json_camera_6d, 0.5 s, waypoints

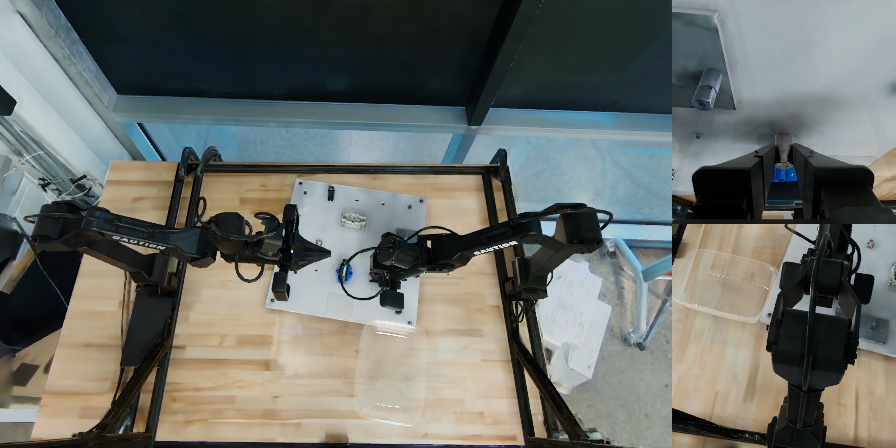R 98 137 1041, -57 31 76, -8 90 -43, 16. Camera 1046, 0 -42 -91
{"arm": {"position": [0.098, 0.137, 1.041], "rotation": [0.822, 0.299, 0.486, -0.075, 0.901, -0.427], "gripper": 0.016}}

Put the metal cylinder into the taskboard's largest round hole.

{"arm": {"position": [0.098, 0.138, 1.044], "rotation": [0.821, 0.298, 0.487, -0.074, 0.901, -0.427], "gripper": 0.040}}
